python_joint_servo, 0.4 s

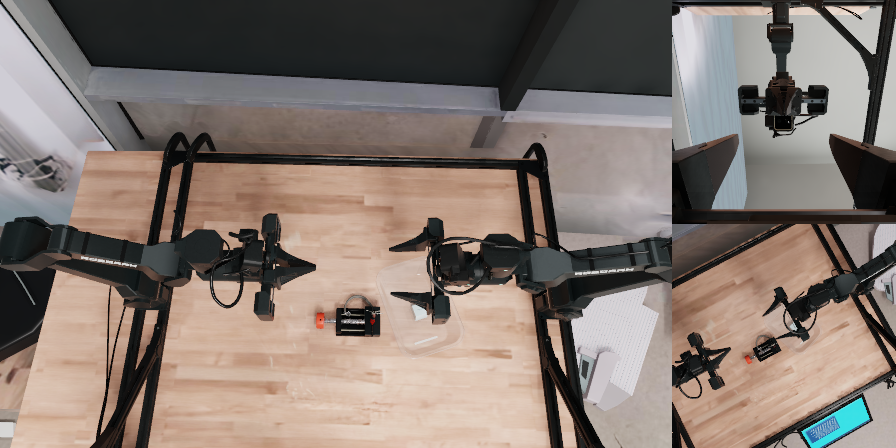R joints 0 64 35 24 -1 1, 386 6 266, 99 2 -10, -2 100 1, 80. Camera 493 275 1124, 1 -39 -92, -100 -3 1
arm.servo_j([0.005, 1.120, 0.603, 0.412, -0.016, 0.013])
arm.gripper.move(0.080)

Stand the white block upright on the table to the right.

arm.servo_j([-0.027, 1.072, 0.566, 0.297, -0.090, -0.009])
arm.gripper.move(0.075)
